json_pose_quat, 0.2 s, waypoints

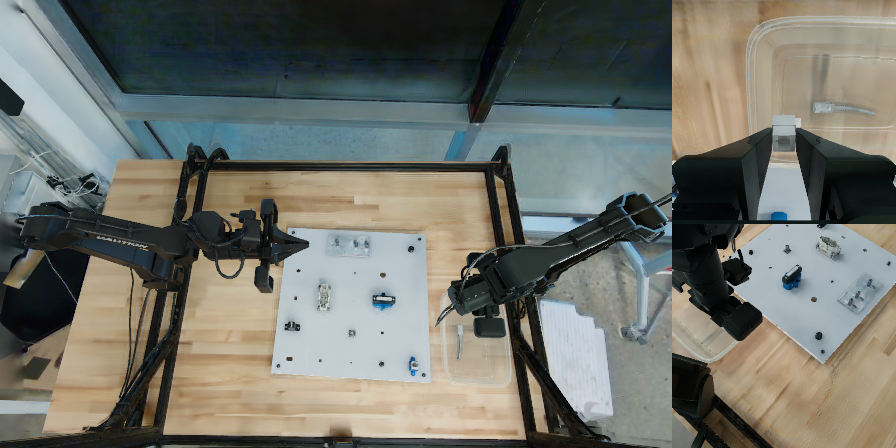R 146 64 108, -1 0 -100, 1 100 0, 18. Camera 467 290 1047, 1 -41 -91, -100 -2 -1
{"arm": {"position": [0.146, 0.064, 0.108], "rotation": [0.005, -0.006, -1.000, 0.000], "gripper": 0.018}}

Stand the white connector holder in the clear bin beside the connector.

{"arm": {"position": [0.131, 0.114, 0.100], "rotation": [0.000, 0.020, -1.000, -0.002], "gripper": 0.000}}
